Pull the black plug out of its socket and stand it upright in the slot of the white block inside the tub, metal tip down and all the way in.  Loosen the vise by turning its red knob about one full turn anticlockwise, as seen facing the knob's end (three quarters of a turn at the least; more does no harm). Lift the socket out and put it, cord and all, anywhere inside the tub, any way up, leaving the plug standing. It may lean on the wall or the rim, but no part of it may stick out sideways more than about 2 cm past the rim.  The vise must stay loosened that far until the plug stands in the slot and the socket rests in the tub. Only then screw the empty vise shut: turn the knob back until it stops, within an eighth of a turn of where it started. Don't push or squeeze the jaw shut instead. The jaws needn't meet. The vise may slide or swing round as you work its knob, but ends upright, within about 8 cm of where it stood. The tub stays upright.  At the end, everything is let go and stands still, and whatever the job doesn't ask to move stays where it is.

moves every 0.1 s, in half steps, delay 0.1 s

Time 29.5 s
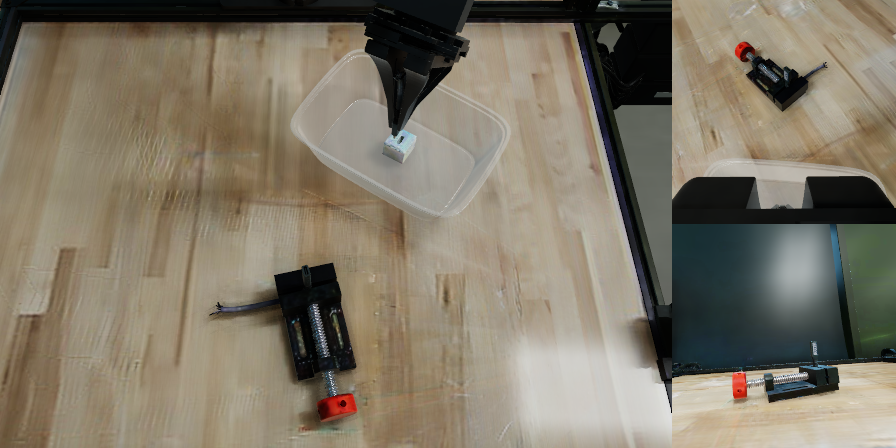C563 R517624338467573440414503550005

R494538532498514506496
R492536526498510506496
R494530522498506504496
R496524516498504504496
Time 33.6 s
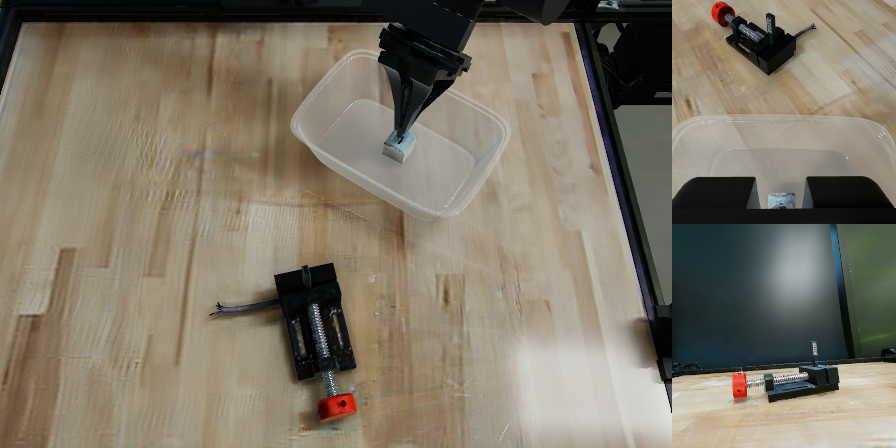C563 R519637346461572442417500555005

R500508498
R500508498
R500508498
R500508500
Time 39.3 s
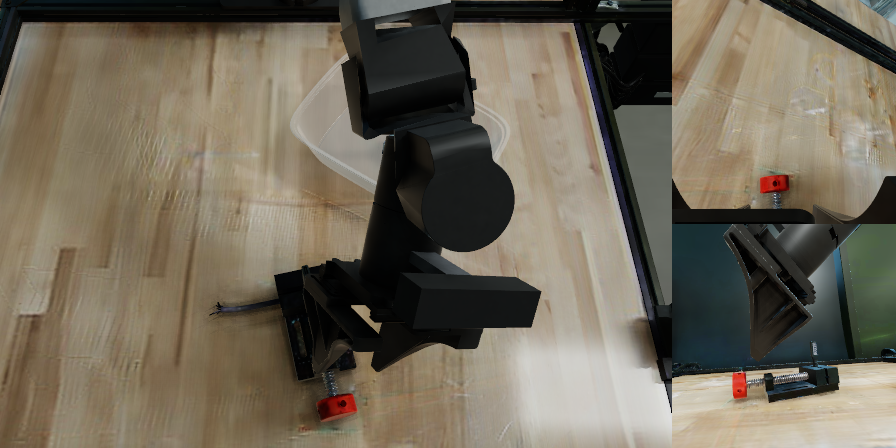C563 R504632278482564425410459486054

R500526454488484524500
R500522464490490520500
R498524476492494520489
R494524484494496522489
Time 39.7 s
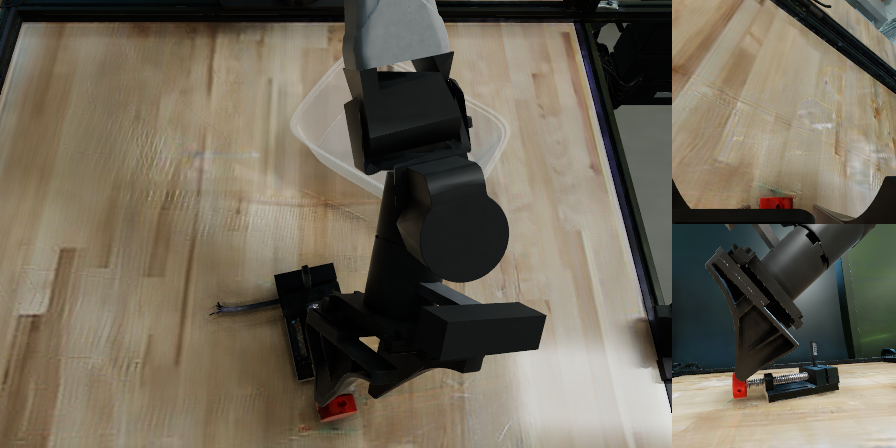C563 R504636273483560422416450480051

R492528490496498522495
R494532496498500522506
R496534498498500518500
R494532500498502516500
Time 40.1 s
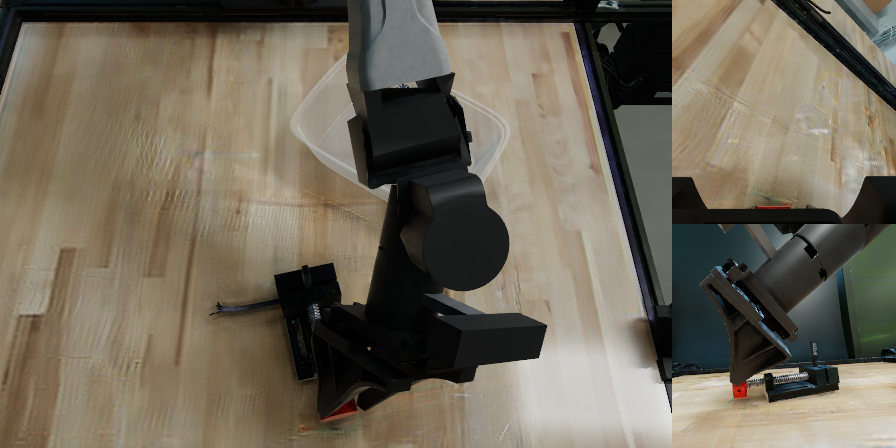C563 R504638272480557420420443479042

R494526500498502514500
R494522500500502510500
R494520500500502508500
R494520500502502506500
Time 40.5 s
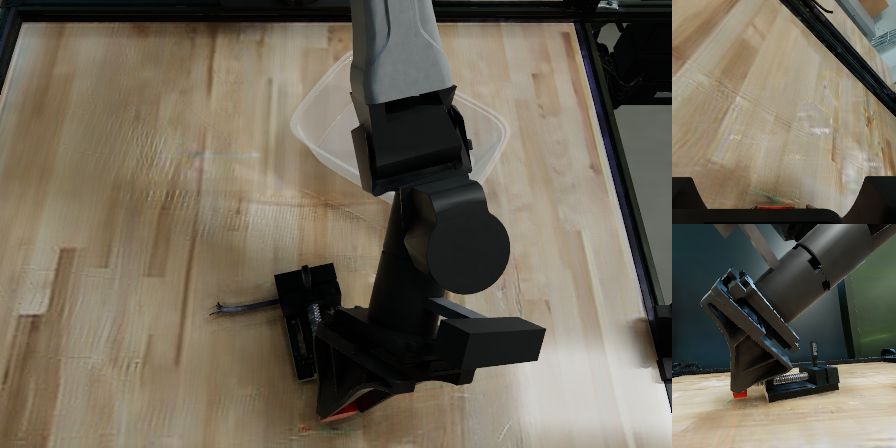C563 R503640272479555419423440479042

R494520500502504506500
R494520502502504506500
R496520502502504504500
R496518500
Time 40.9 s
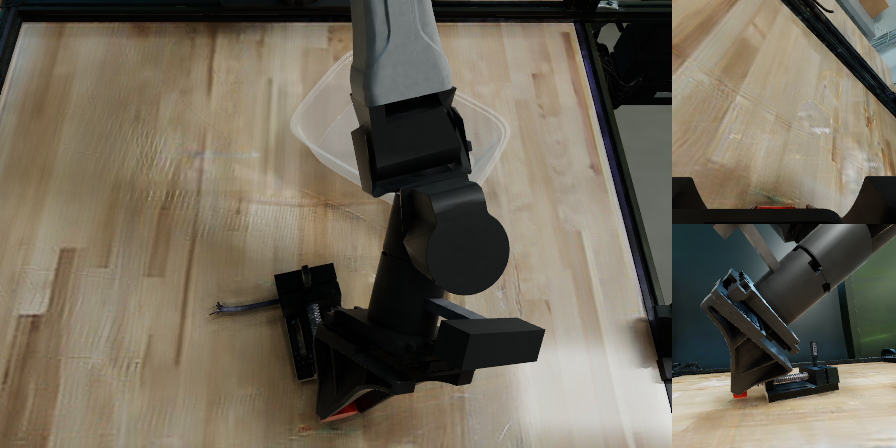C563 R503640272479555419423439479042

R496518500
R496514502
R498506500
R500496498
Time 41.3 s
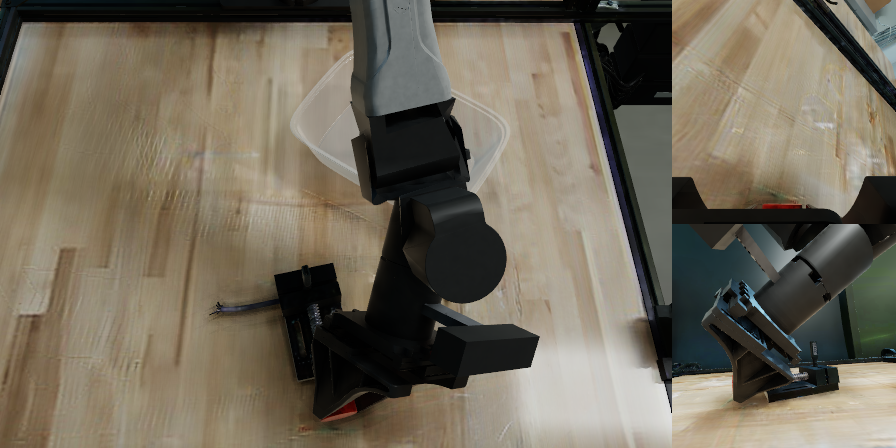C563 R502643272477556420424439479042

R502498498
R502498498
R502498498
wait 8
R502498498500498500476
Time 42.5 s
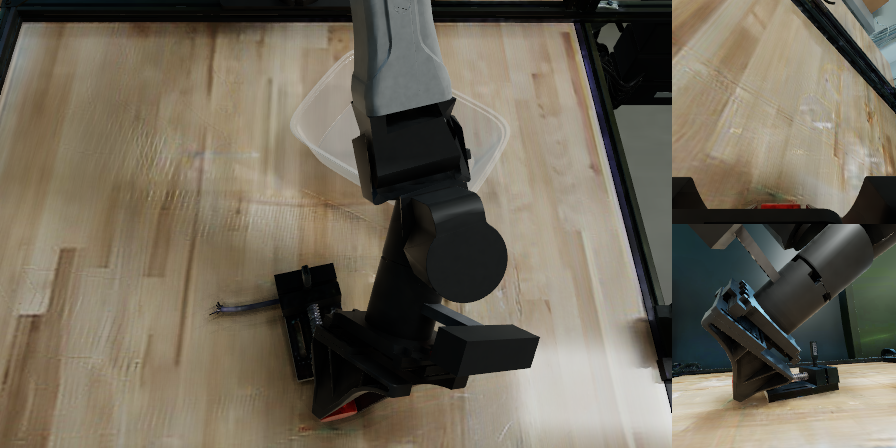C563 R502643272476555420424438480042

R502498498500498500476
R502498498500500500486
R500496498498500500488
R500496498498500500488
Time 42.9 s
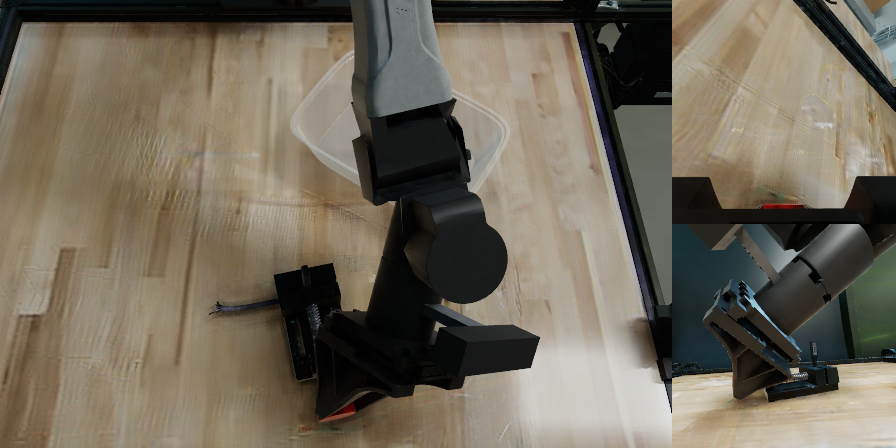C563 R502643272476556420424438479032

R500496498498500500488
R502496498500500498490
R504498498500500496490
R506498500504498488490
R508498500506498480490
R510498502512498466490
R512500504516498454490
R512500508517496446490
R510500514521496440490
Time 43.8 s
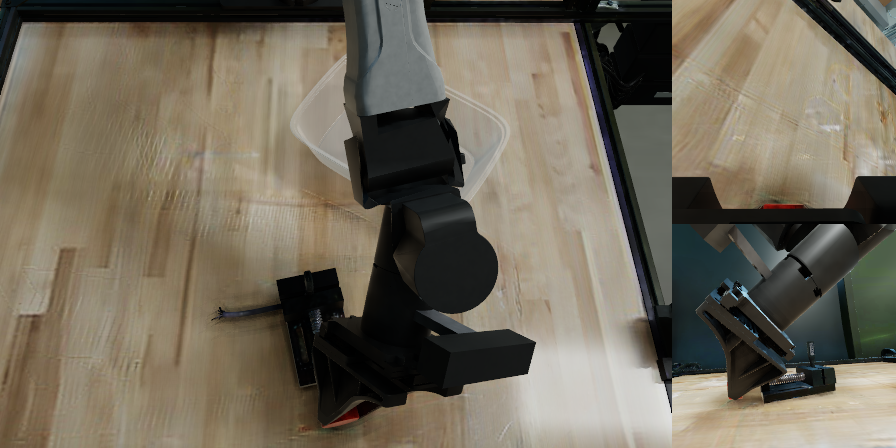C563 R503643270483560422417448478032

R510502518523496440490
R512502520523496438490
R510502522523496440490
R510502524525496440490
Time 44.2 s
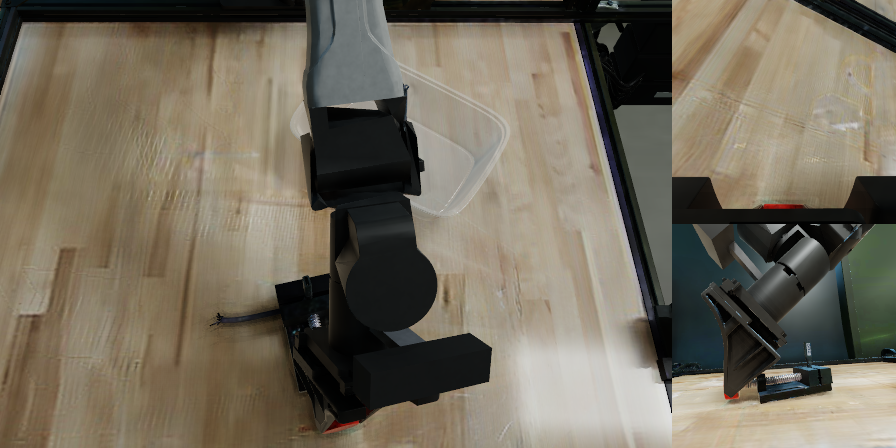C563 R503643269501567426407474475032

R510502526525494440490
R510502524525496440490
R510502520525496440490
R512502516523496440490
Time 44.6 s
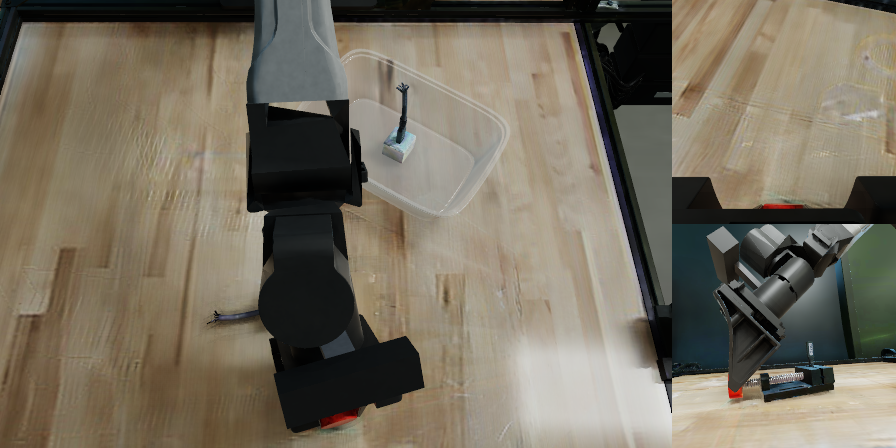C563 R503643271521570432404503473032

R512500514523496440490
R510498514523496440490
R510498514523496438490
R508496514521496438490
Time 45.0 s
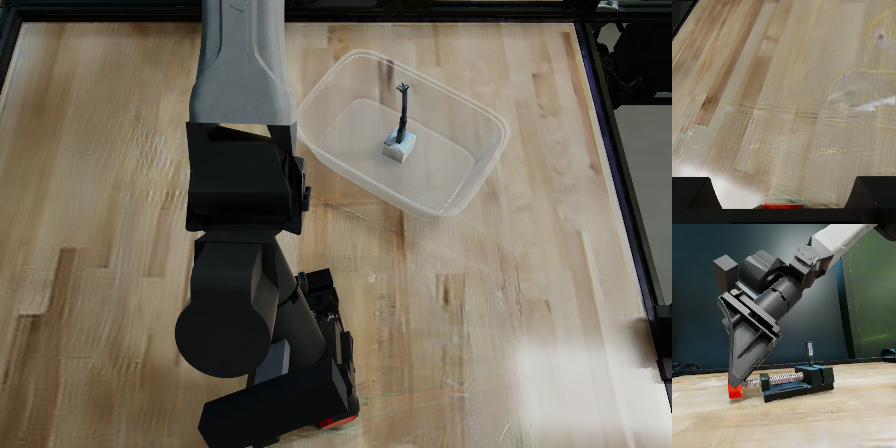C563 R503643271540568438408531474032

R508496514521496440490
R506494512521496440490
R506494512521496440490
R504494512519496440490
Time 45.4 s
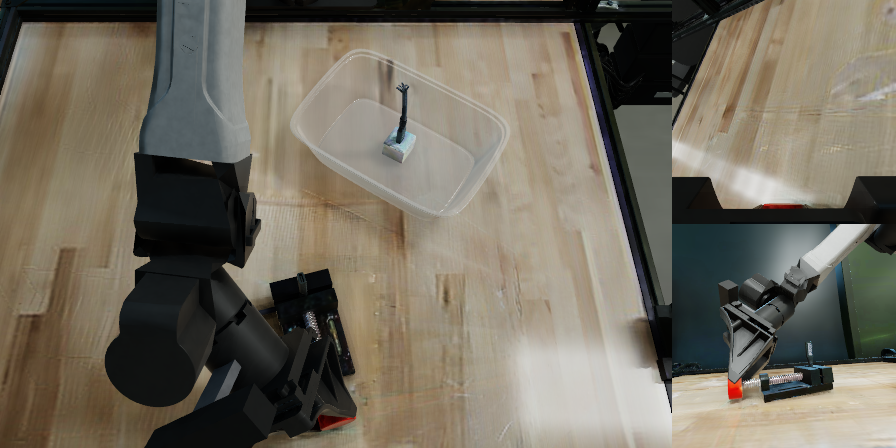C563 R503643270558559444421557478032

R502494510519496442490
R502492510519496442490
R500494510517496448490
R498496510516498454490
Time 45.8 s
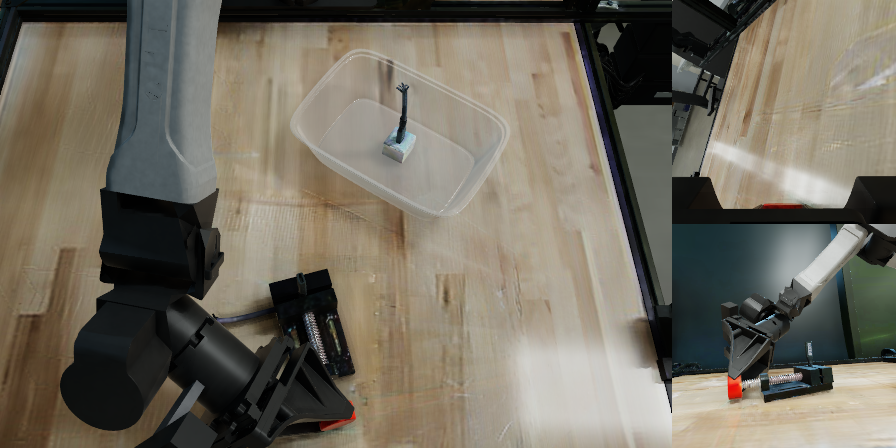C563 R503643270572546448439577483032

R498498510512498468514
R498500510510498480512
R498500510506496494511
R492508508506498506500
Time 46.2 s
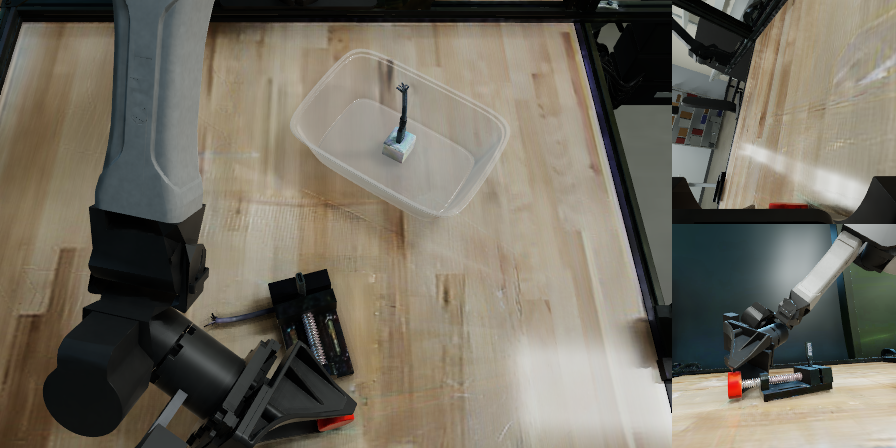C563 R503642271578537450450585485044

R488502508502496518506
R486498506498496530506
R484496504492498542507
R482494504491500550500
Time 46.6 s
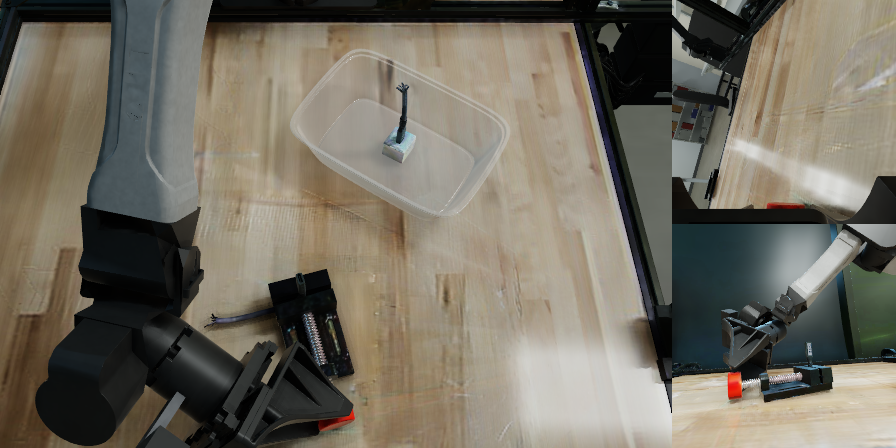C563 R502641270577541451445581482048

R482488502487504556506
R476484498483506560500
R478482502481506560500
R484482506483506558500
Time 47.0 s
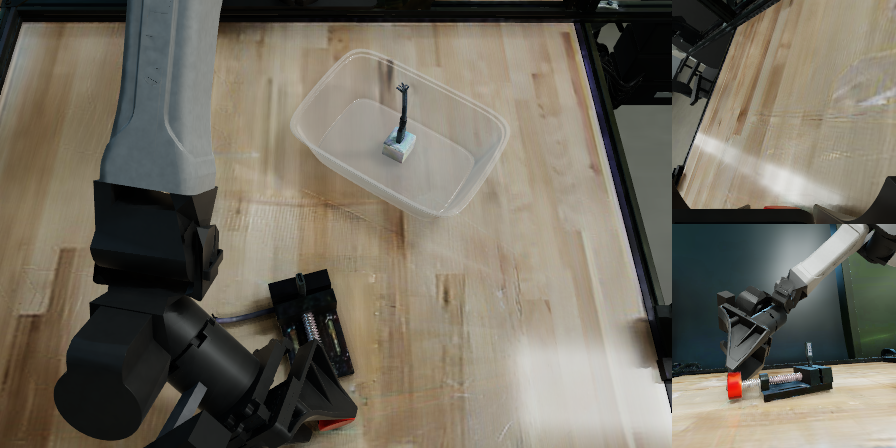C563 R501641269565555447427563475054

R490488510483506558500
R490490508483506558500
R488490506483508558500
R484484502481508558500
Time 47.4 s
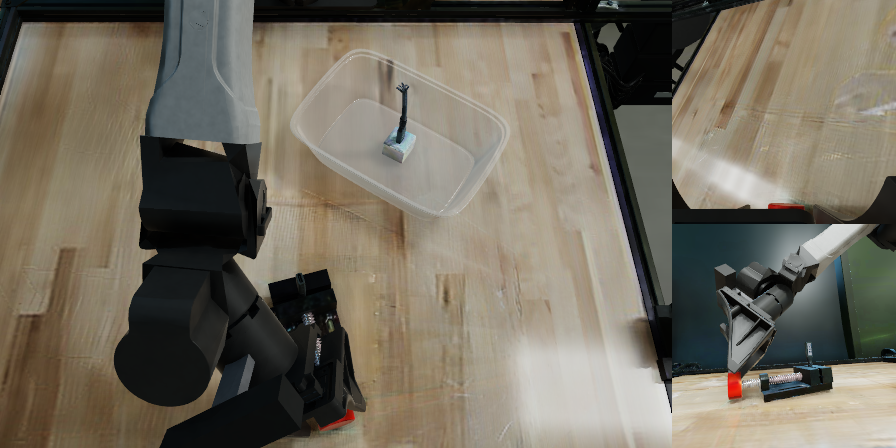C563 R503640270549566443413539470054

R482480500479508558500
R482478500477508558500
R482478500477508556500
R482478502477508556500
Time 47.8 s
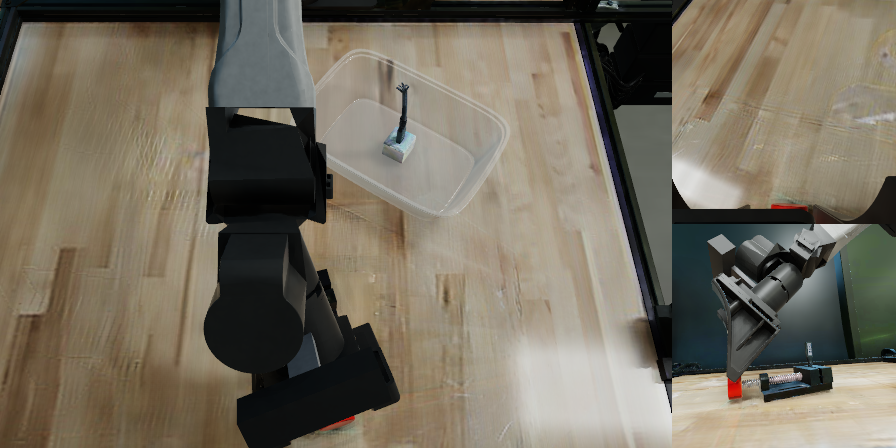C563 R504640270530571437406511468054

R482478502477508556500
R480476502477508556500
R482476500475508556500
R480478500475508556500
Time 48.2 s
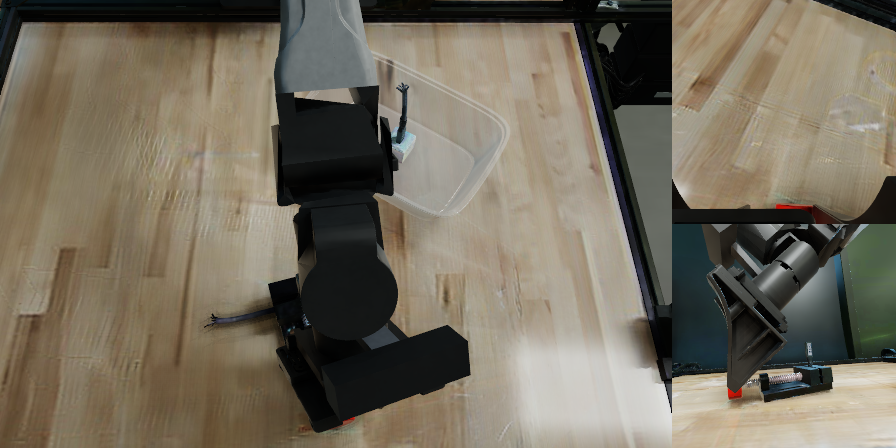C563 R506641271512571430407484467054

R478480500475508556500
R478480500475508556500
R478484500477508550488
R476492502480508546488
